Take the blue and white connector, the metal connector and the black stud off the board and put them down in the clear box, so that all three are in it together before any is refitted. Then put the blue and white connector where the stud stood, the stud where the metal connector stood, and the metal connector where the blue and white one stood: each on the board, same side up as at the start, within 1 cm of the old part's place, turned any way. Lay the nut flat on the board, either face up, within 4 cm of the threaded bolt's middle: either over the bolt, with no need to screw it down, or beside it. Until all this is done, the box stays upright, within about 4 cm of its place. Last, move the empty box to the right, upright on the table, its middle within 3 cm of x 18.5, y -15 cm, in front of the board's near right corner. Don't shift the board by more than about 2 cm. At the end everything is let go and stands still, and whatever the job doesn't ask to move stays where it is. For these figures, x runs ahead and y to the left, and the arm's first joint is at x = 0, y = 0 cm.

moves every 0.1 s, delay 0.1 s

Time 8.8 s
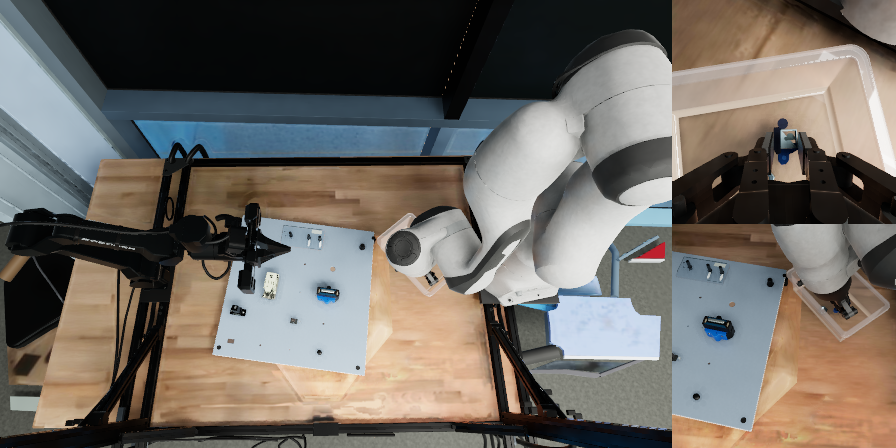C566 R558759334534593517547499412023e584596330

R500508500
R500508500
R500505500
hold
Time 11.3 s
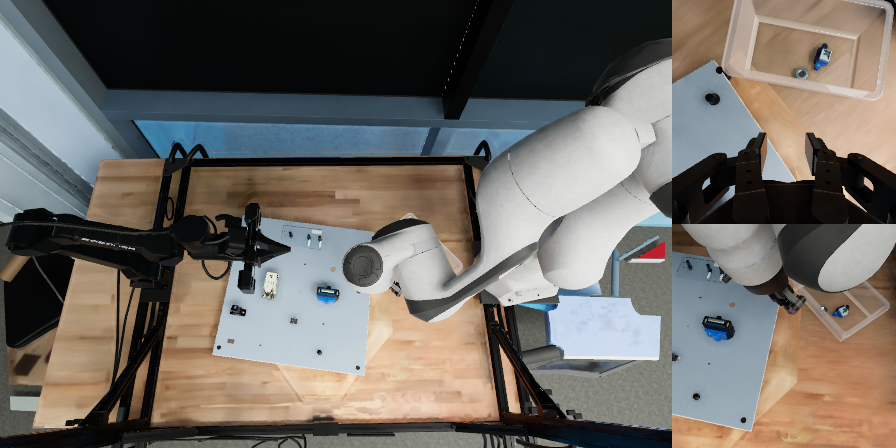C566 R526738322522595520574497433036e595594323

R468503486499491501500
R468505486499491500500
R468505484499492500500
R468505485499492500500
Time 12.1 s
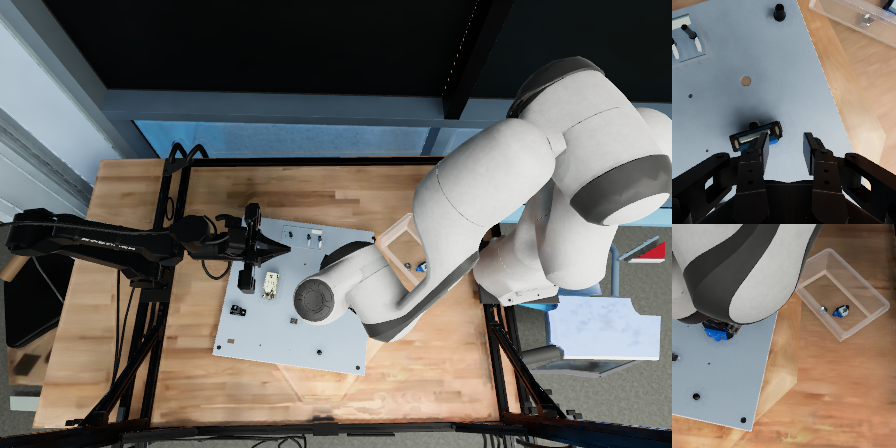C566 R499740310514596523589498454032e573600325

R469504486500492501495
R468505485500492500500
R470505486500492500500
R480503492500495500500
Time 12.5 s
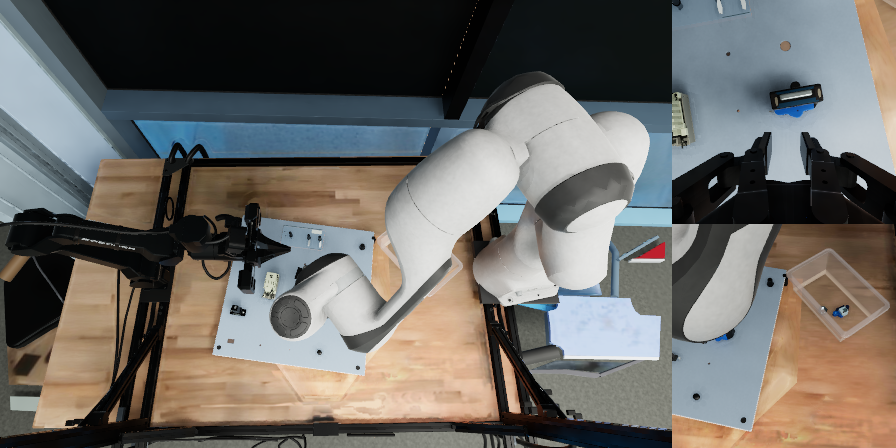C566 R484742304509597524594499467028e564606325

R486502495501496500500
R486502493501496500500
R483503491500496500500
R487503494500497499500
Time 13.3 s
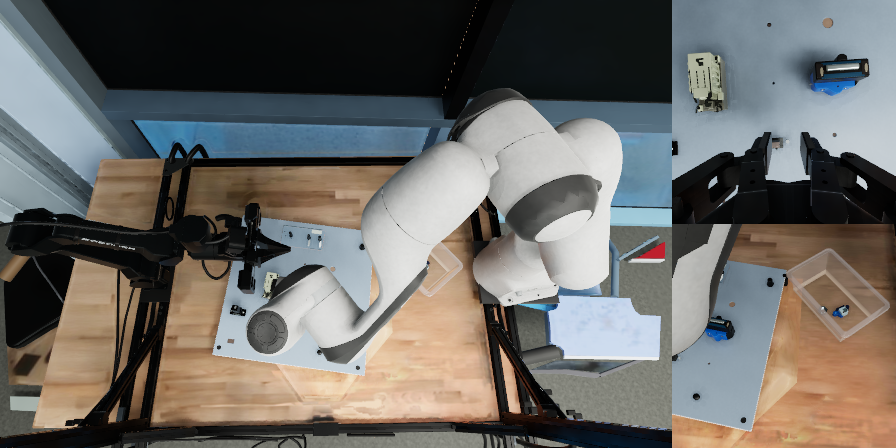C566 R474743300507597525597500475028e557611324

R493502497500498500500
R494501497
R495501497
R497501499
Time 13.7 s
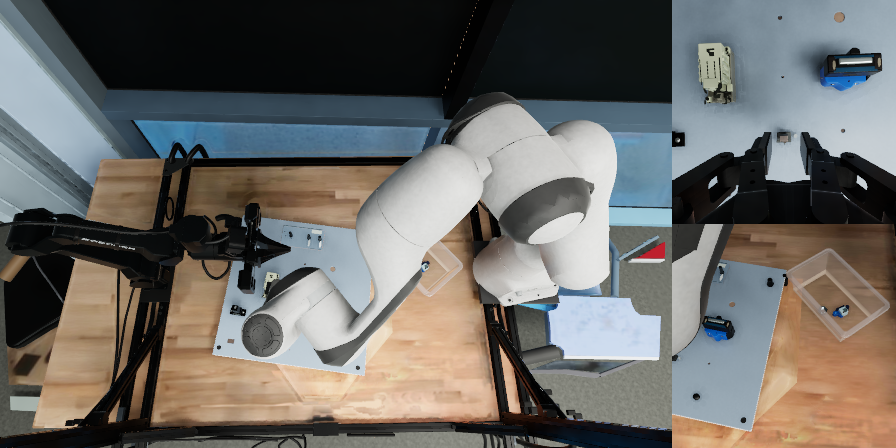C566 R471743299506597525598500478028e555612323

hold
hold
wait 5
R500509499500499500500
R500516499
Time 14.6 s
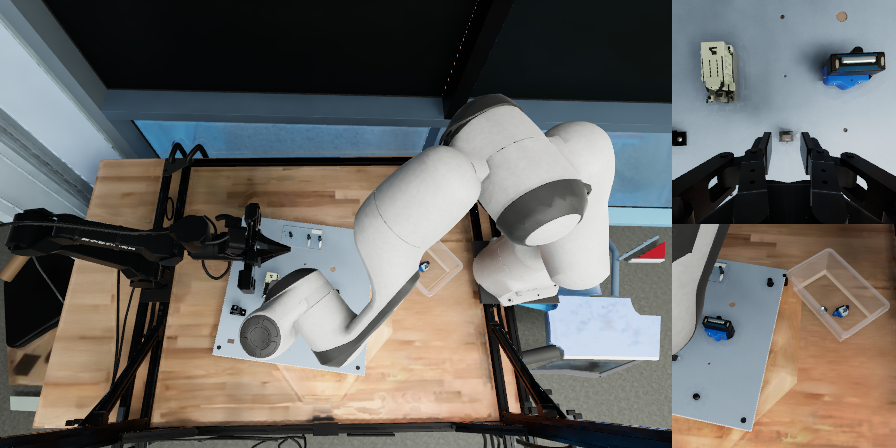C566 R470744299506597525598500479028e554613323

R499518499
R499513500
R499506500
R500506499
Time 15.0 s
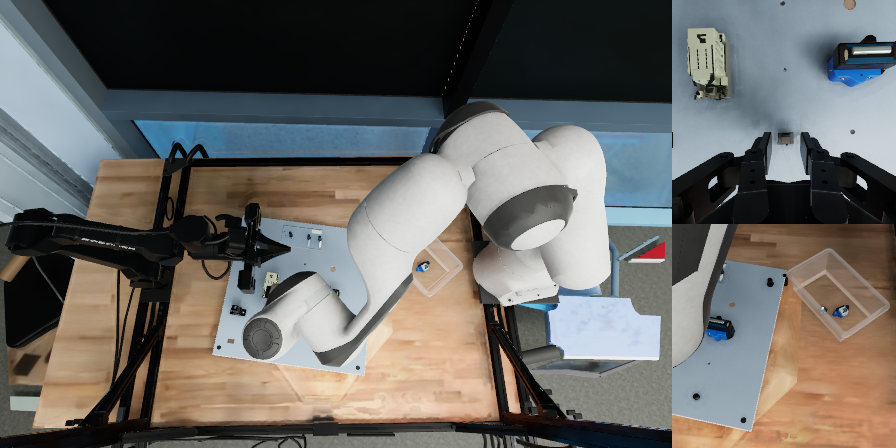C566 R471750299506597525598499479028e551615323

R499508500
R499508500
R499507500
R499506500
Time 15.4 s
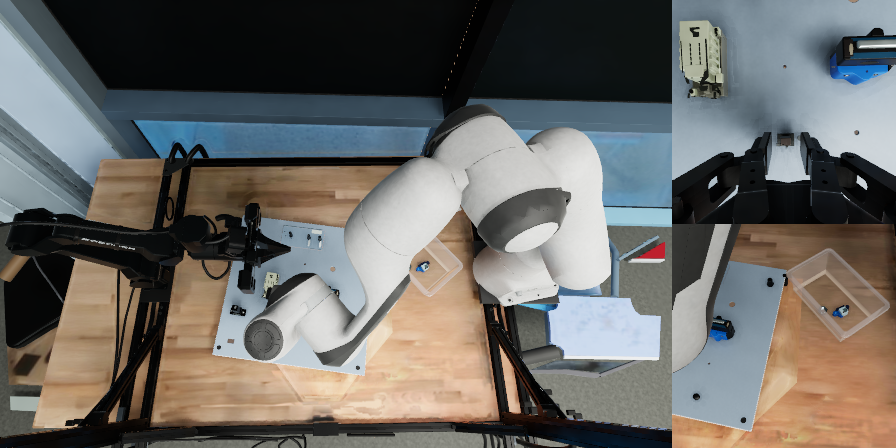C566 R471753299506597525598499479028e550617323

R499504500500500500473
R499502500500500500473
R500500500500500500476
R500500500500500500486
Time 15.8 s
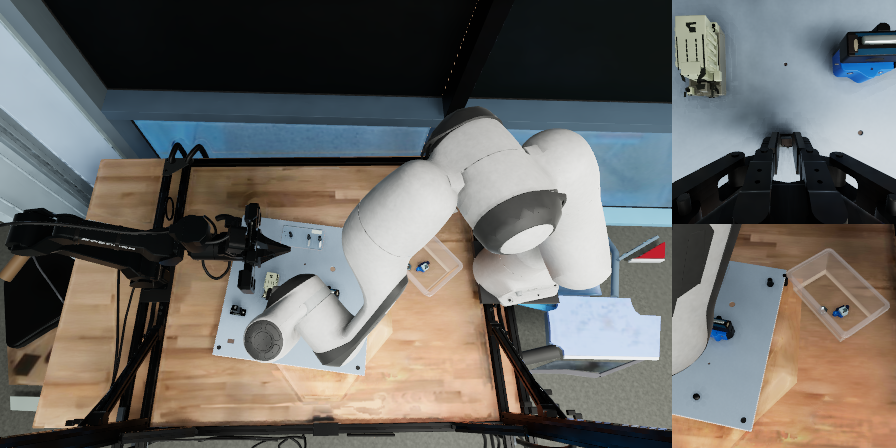C566 R470754299506597525598499479013e549618322

R500500500500500500490
R500500500500500500490
R500491500500500500490
R500483500
R507466504500502500490
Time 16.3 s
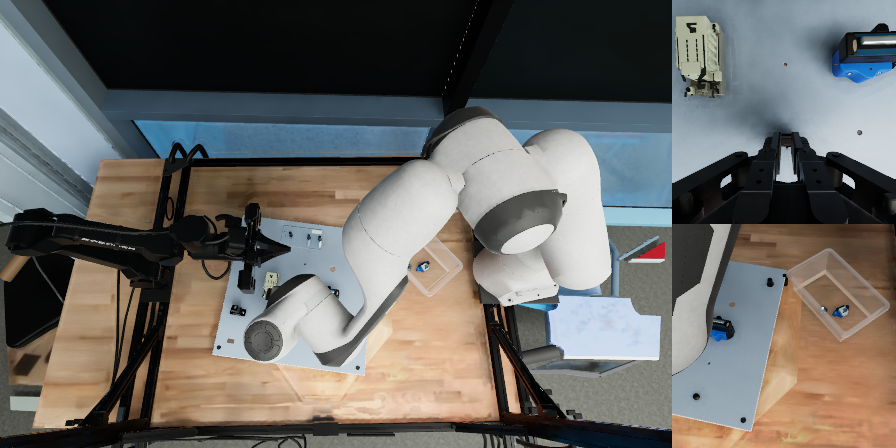C566 R470753299506597525598499479011e550617323

R515457507500504500490
R526465512499505500490
R530476513499505500490
R532488516499505500490
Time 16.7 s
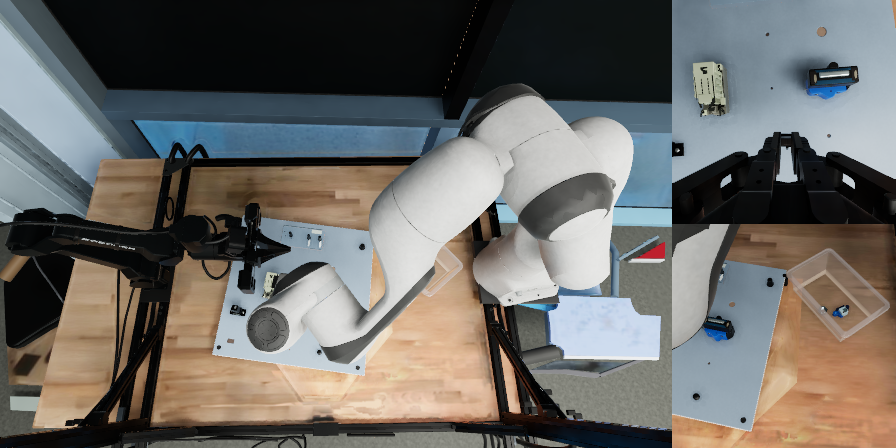C566 R477738302507597525596500474011e561607323

R530490515499504500490
R531492515499504500490
R532494515499505500490
R531496516499505500490
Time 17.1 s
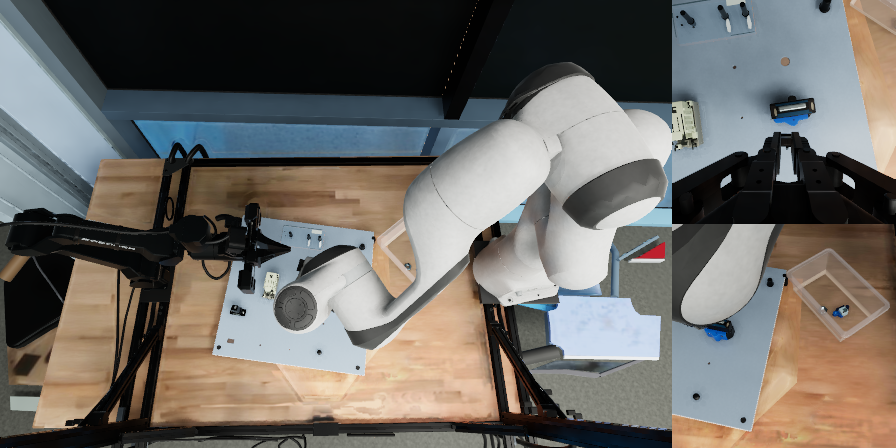C566 R489734308509597524594499467011e572601324

R531497516499505500490
R531499517499505501490
R531499517500504501490
R531500518500504500490
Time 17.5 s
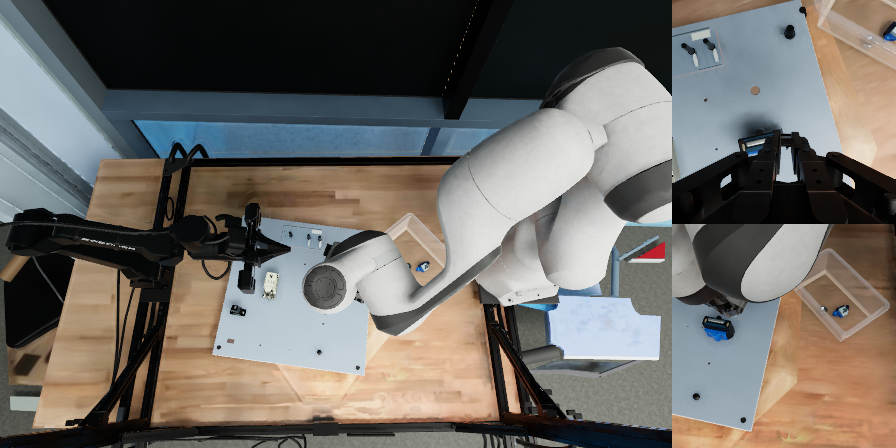C566 R502733315510597523592500460011e583596324

R530501517499505500490
R529501519499505501490
R529502519500505501490
R529502519500505500490
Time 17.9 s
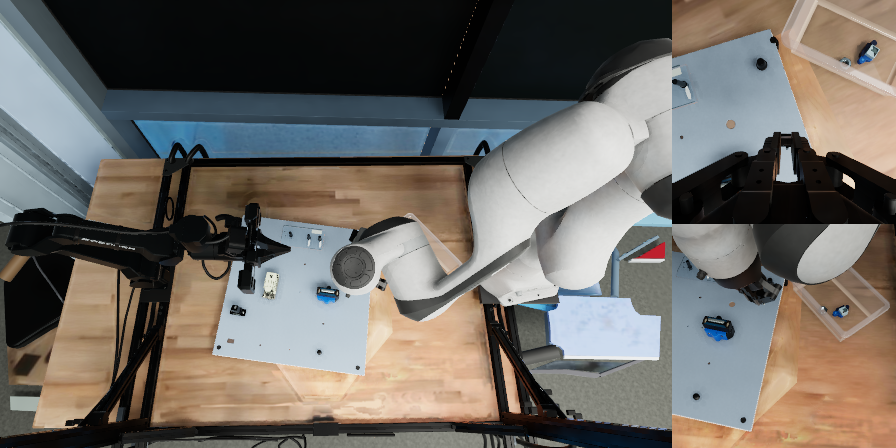C566 R515733322512597522589500454011e594594324

R528502519499505500490
R527503521499505500490
R527504522500505501490
R526507521500505500490
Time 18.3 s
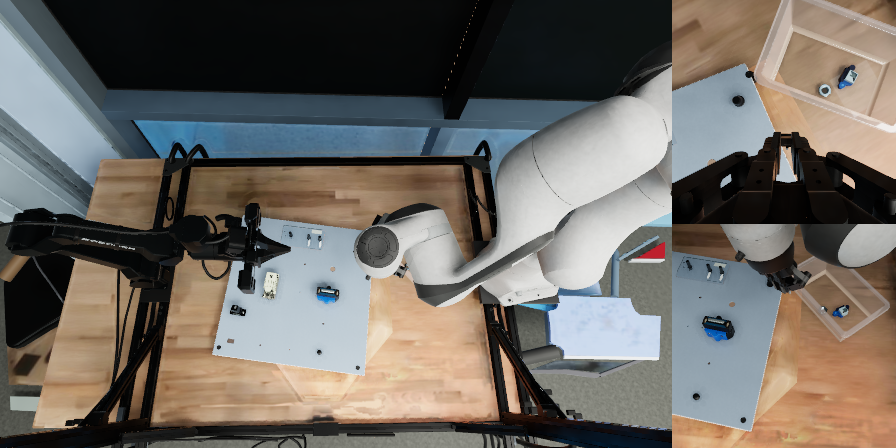C566 R527735330514597521585499447011e603593324

R526509522500505500490
R524513522500505500490
R522515522500504501490
R519520520500504501490
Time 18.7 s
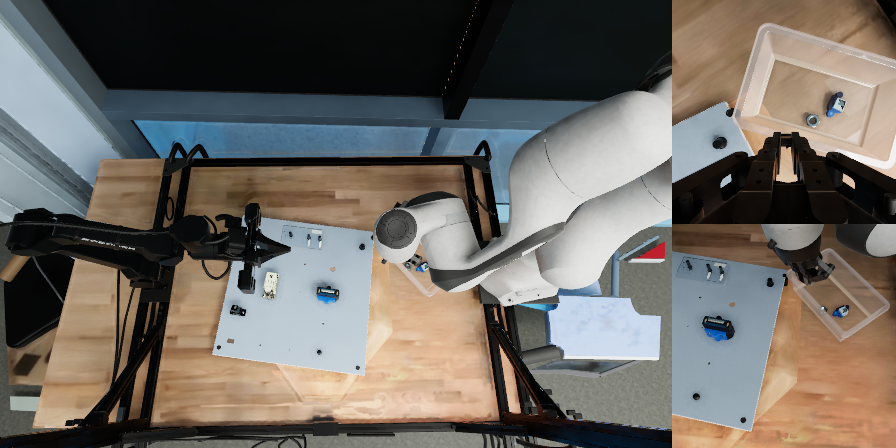C566 R536738337516597520581499442011e608592324

R517524518500505501490
R512529513500505500490
R508528509500504500490
R504520505
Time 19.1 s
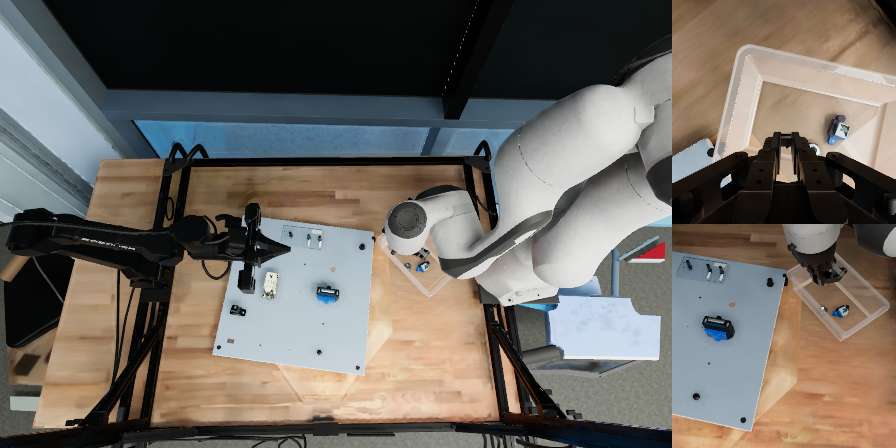C566 R545749344517597519577499436011e599593327

R501515503
R500513502501502501490
R500514501
R500512501
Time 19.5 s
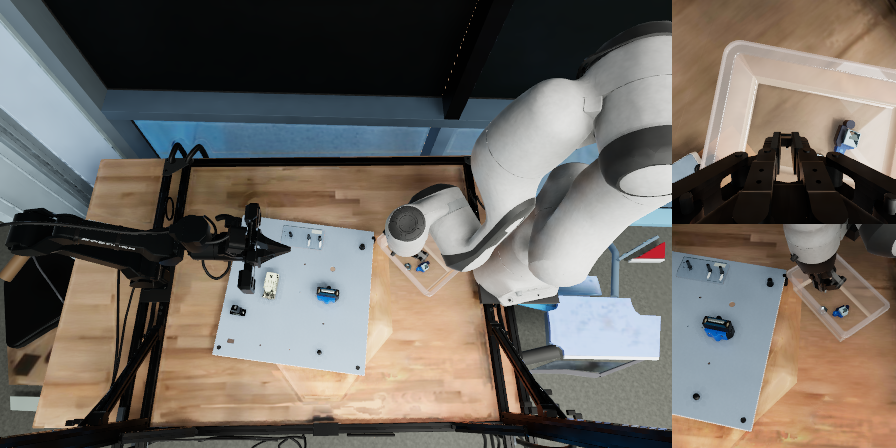C566 R546755346517597519575500434011e589595332

R500509501
R500508500
R500508500
R499508500
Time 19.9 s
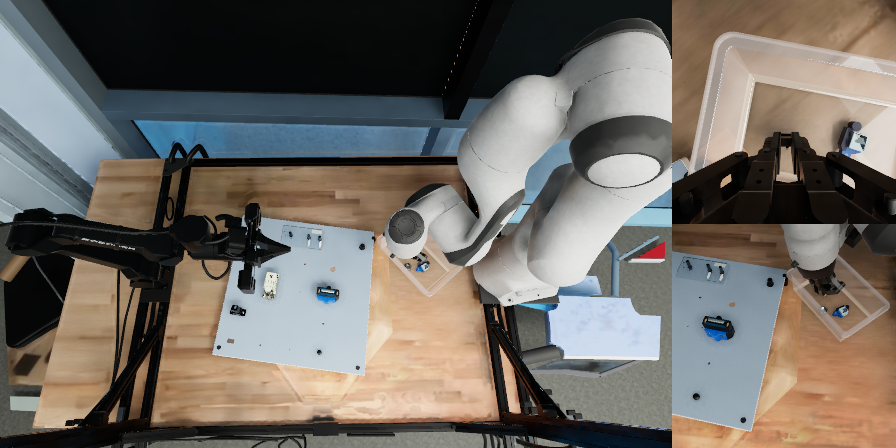C566 R546759346517597519575500434011e583597336

R499507501
R499504500
R500502500
R500500500500501500516
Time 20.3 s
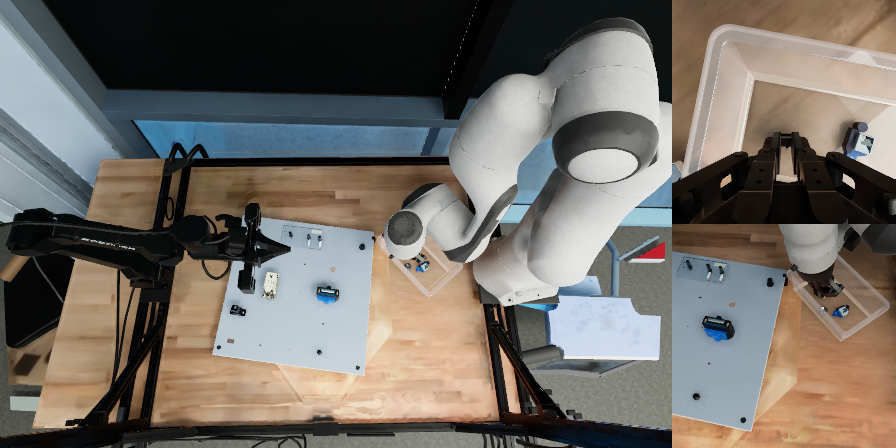C566 R546761346517597519575500434011e580598338

R500501500500501500516
R500501499500501500516
R500501499500500500513
hold
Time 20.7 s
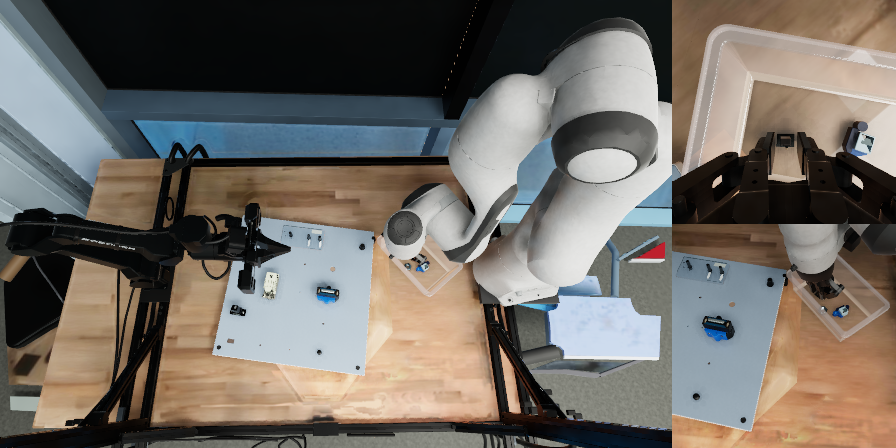C566 R546761346517597519575500433025e580598338

hold
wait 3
R500489500
R500478500
R497462501501501499500
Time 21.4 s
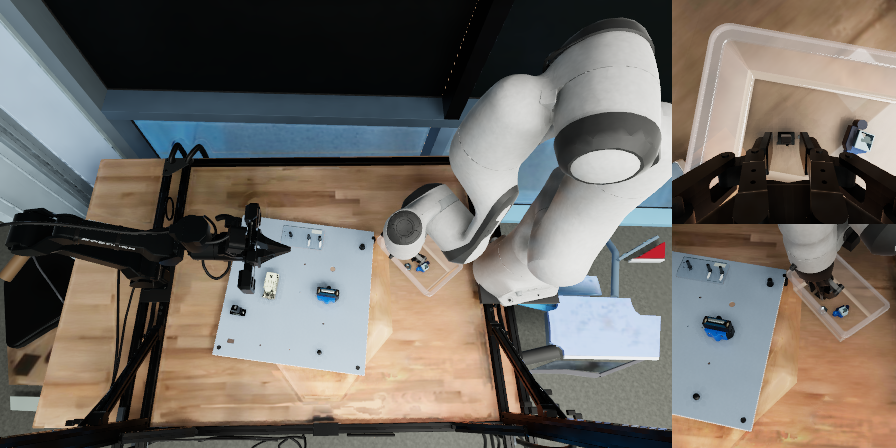C566 R545759346517597519574500433026e583597336

R495455500502503497500
R480461498502504496500
R469471498502504496500
R464488501502504497500
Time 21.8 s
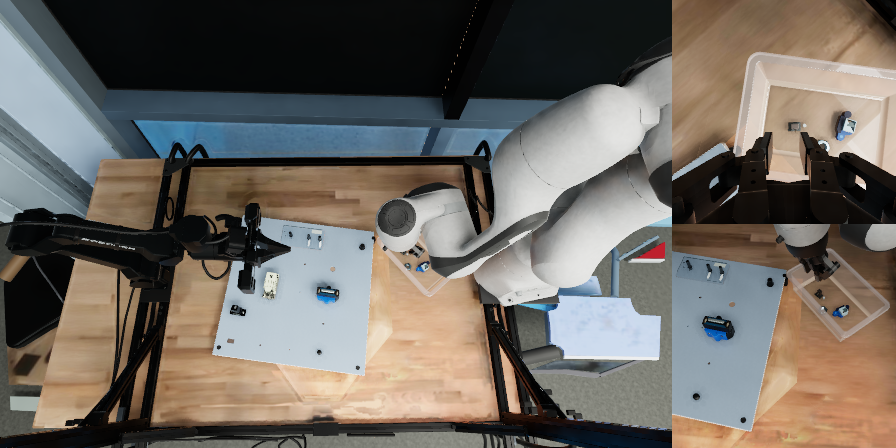C566 R539743346520596521572500430026e600593326

R467497501502504497500
R483501499
R485500500501501498500
R484498501502501499500
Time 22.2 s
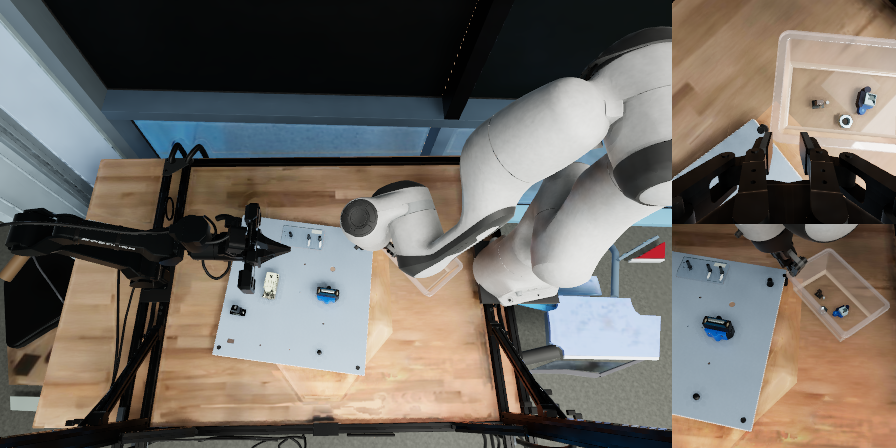C566 R528742347524594522569499427026e591594329

R479499500502502498500
R488501500
R493503500
R493503500501501500500
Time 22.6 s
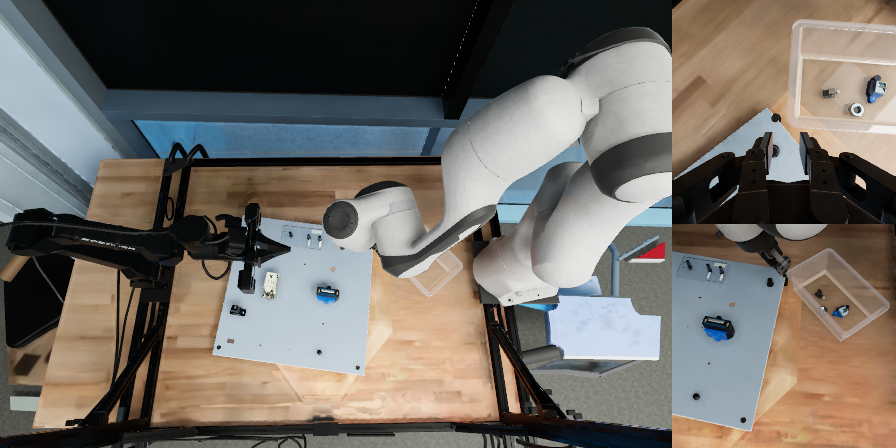C566 R522742347527594523567499426026e585596331

R491505500
R492505500501501499500
R494503500
R494502500
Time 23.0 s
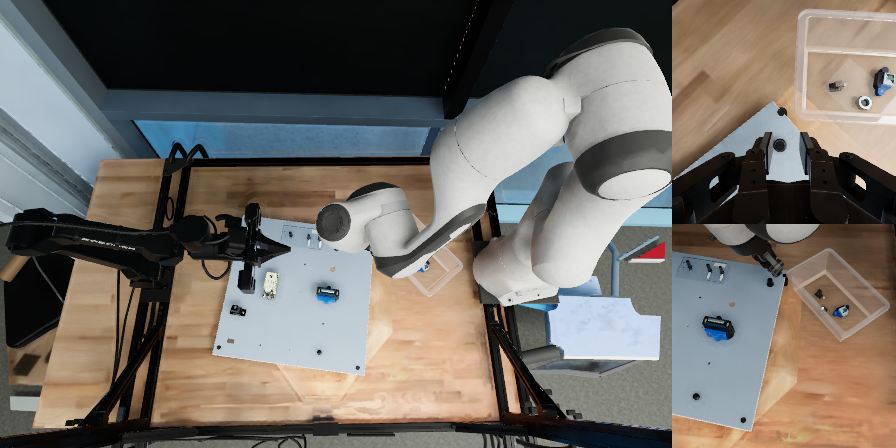C566 R519743347527593524566500425026e581597332

R494502500501501499500
R496502500
R498501500
hold
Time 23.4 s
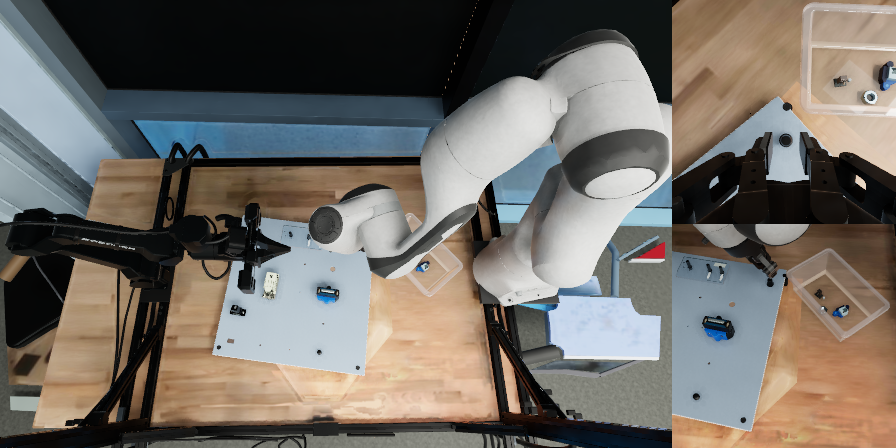C566 R516744347528593525565500424026e578598333

hold
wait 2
R500508500
R500514500
R499518500
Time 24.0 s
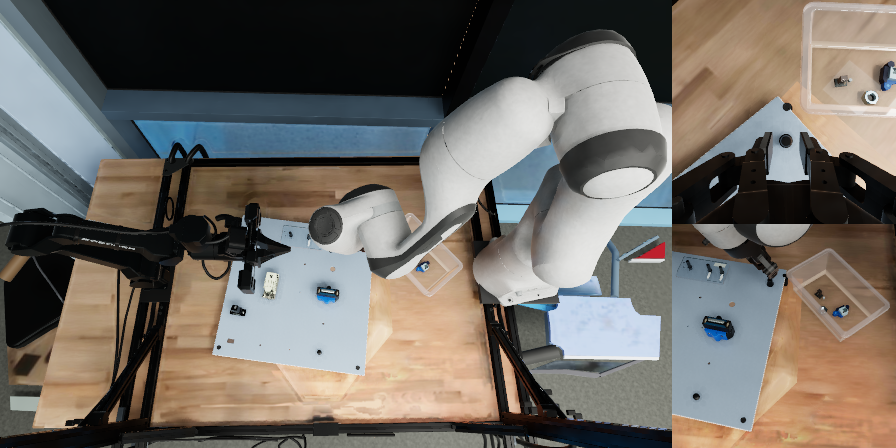C566 R516745347528593525565500424026e578598334

R499514500
R498508500
R499507500
R499507500
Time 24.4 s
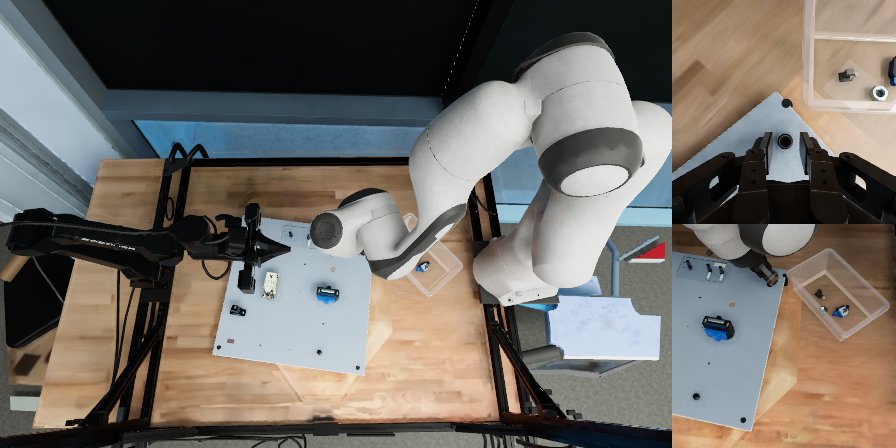C566 R517751347528593525565500424026e573601335

R499508501
R499508500
R499508500
R499505500500500500474
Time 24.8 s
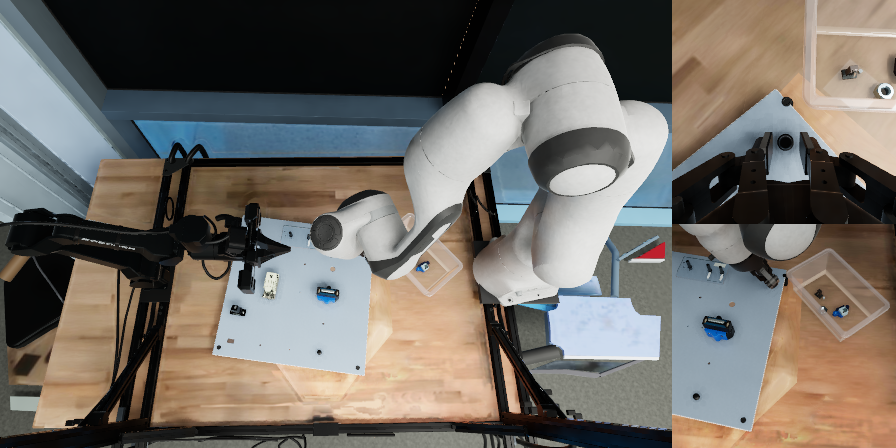C566 R517753347528593525565500424026e571602336

R499502500500500500474
R499500500500500500478
R499500500500500500485
R499500500500500500485
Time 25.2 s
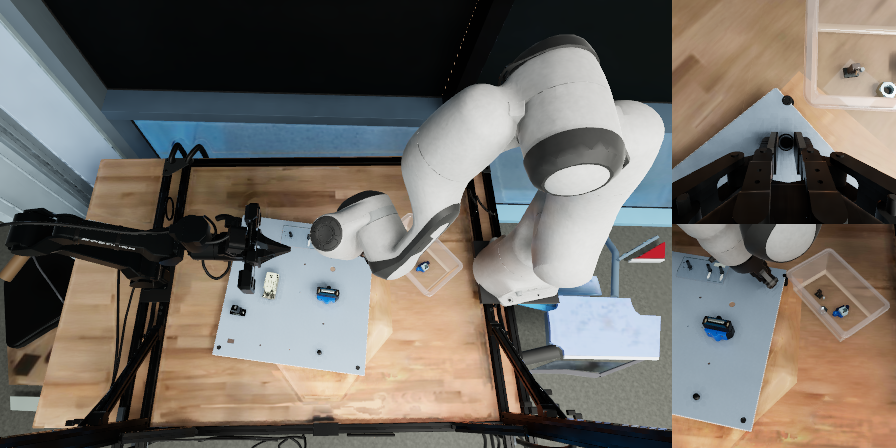C566 R517755347528593525565500424015e570602336

R499500500500500500485
R499492500
R499483500
R507467500500502500490
R516456500500504500490
R531470501499504499490
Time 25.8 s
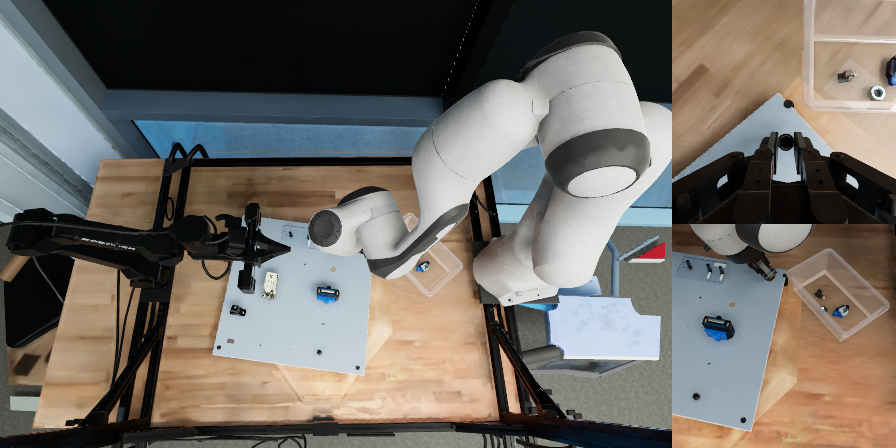C566 R516749348528593525564501423015e574600335

R535488501499504500490
R538506502499505500490
R535508502499504501490
R534509502500504500490
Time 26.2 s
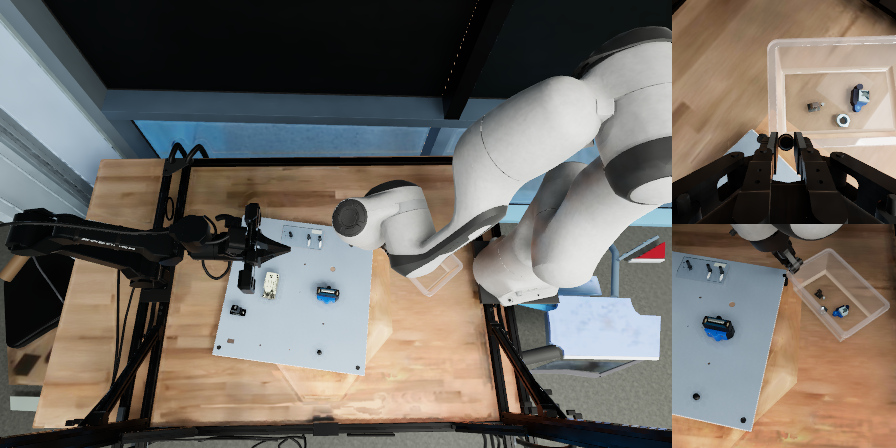C566 R531742347531593522558500419015e590594330

R534511501500504500490
R532514502500504500490
R531515503500504501490
R529518503500504501490
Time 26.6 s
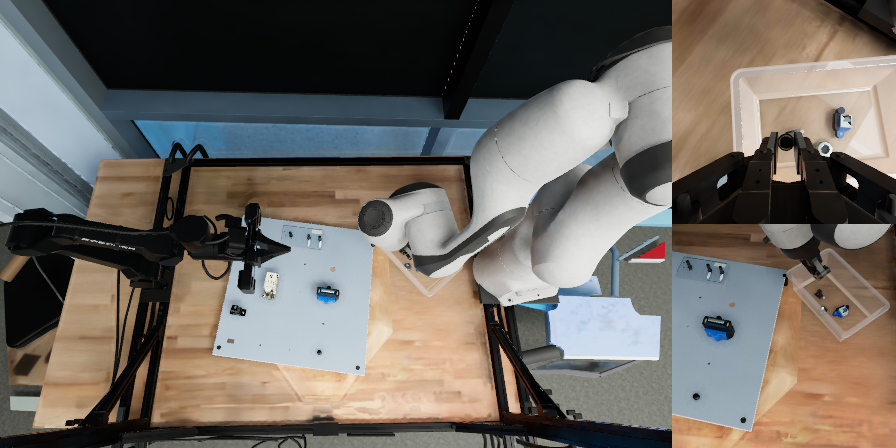C566 R544747347532593520553499415015e593594329

R525518502500504501490
R516514502
R509514502500501500490
R506514501501501500490
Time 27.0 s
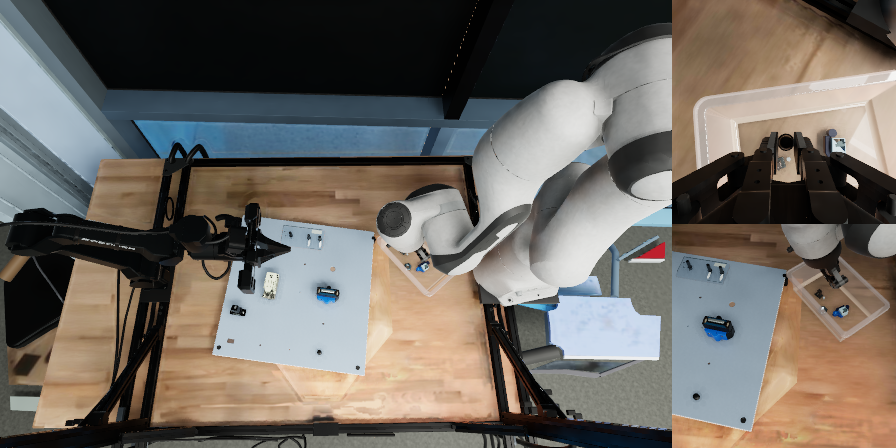C566 R553752347532593518550500413015e592594331

R506515501500502500490
R504512501
R503508502
R503505501
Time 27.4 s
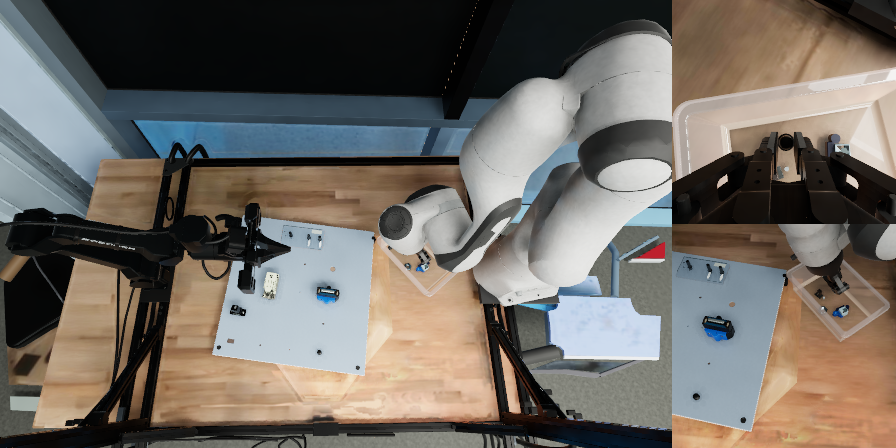C566 R555758348533593518548500412015e585596334

R502505500
R501506501
R501509500
R500508500
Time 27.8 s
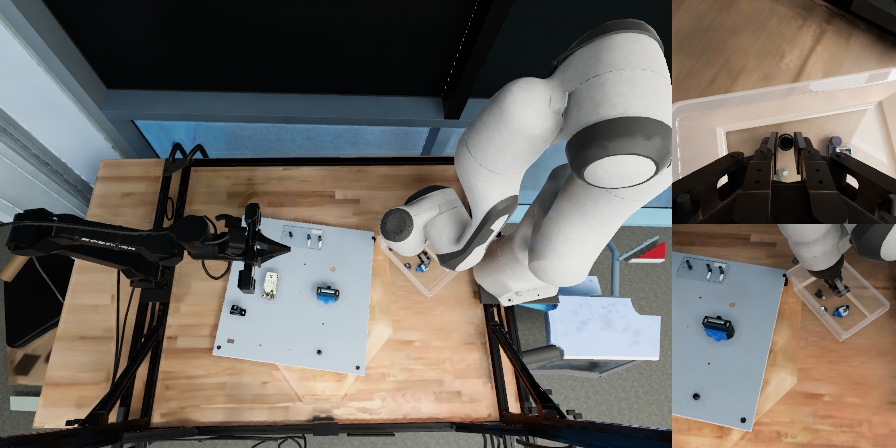C566 R555760348533593518548500412015e583597336

R500504501
hold
R501500501500501500515
R501501500500501500515
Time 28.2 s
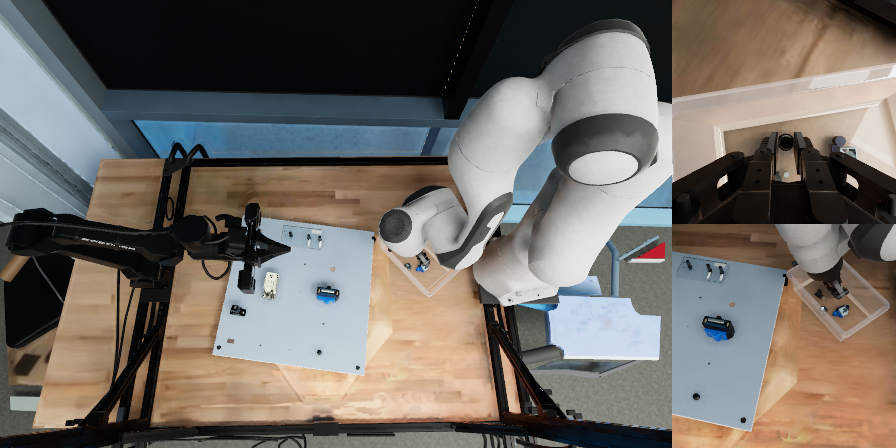C566 R555762348533593518548500412015e580598338

R501501500500500500515
R501501500500500500508
hold
hold
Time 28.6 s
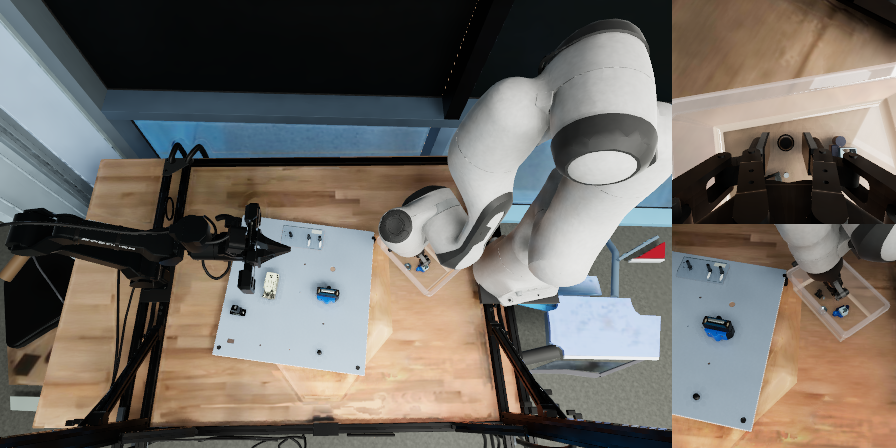C566 R555762348533593518548500412031e579598338

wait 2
R500489500
R500478500
R503474490
R506481481
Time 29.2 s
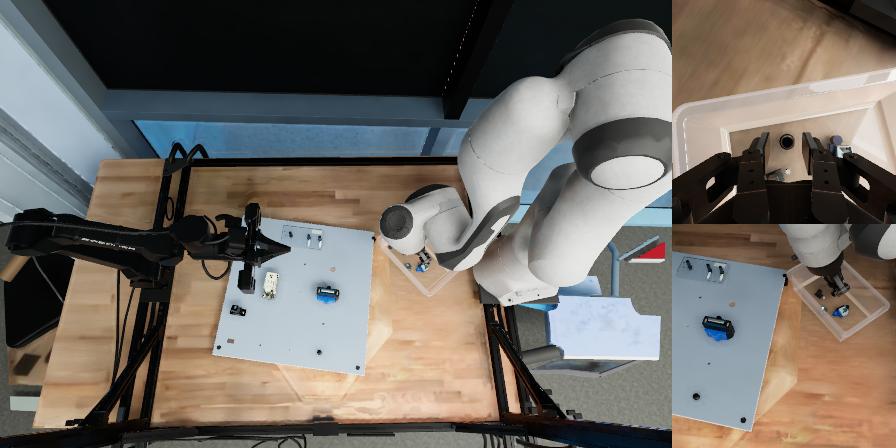C566 R555757348532593518547501412031e585596334

R506490477
R502494488
R502496492500500499507
R504498490500500499507
